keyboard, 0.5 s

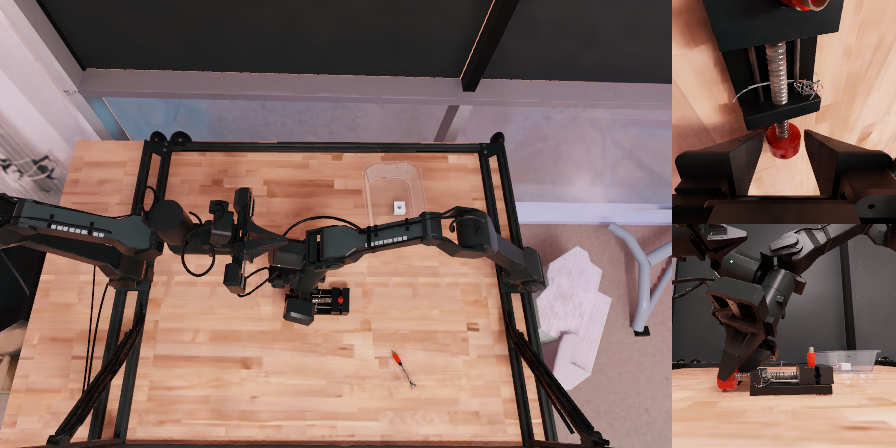R -55 1016 248, -37 89 -28, -6 -33 -94, 39. Camera 1037, 4 92 40, 100 -4 0

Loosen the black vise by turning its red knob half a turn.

> r1 s1 i22 x1
